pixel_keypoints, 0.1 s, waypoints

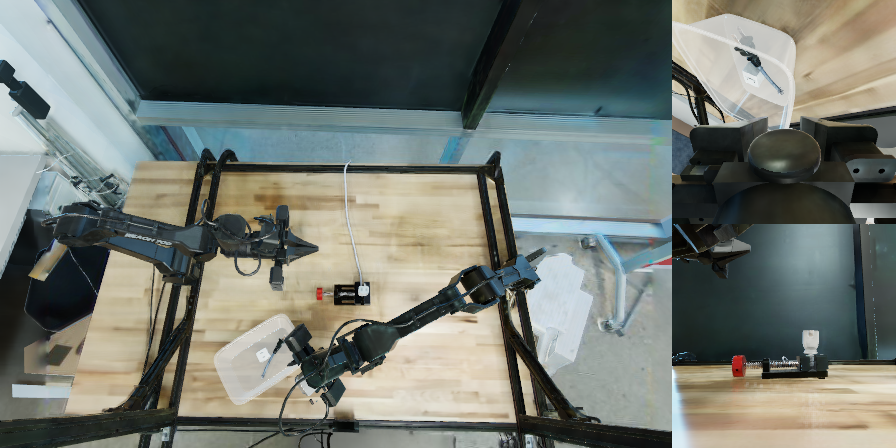R -96 347 875, -70 40 59, 53 85 6, 33. Camera 1030, 0 -42 -91

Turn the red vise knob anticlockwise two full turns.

R494703500453701501466731501
